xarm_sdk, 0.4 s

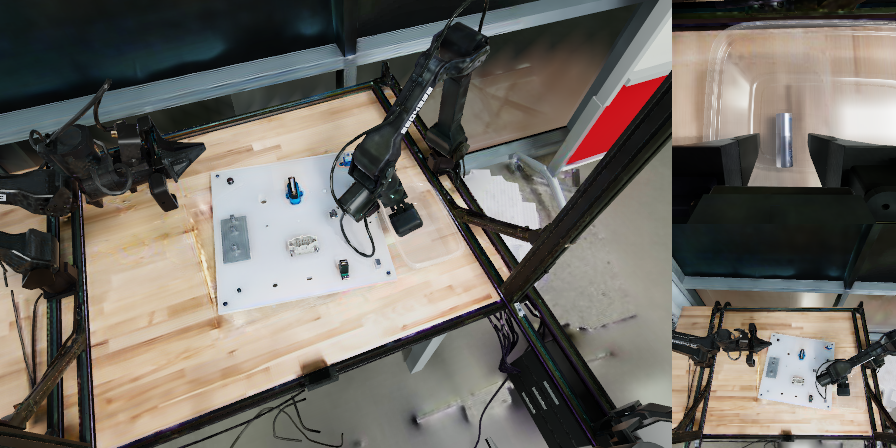R 157 95 44, -39 1 -92, 3 100 0, 40. Camera 494 562 856, -19 -50 -84, -94 35 0
arm.set_servo_cartesian([157.1, 95.3, 44.2, -179.8, -23.0, 178.2])
arm.set_gripper_position(423)

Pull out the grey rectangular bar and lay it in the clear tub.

arm.set_servo_cartesian([157.0, 95.2, 68.6, -180.1, -22.9, 178.5])
arm.set_gripper_position(429)
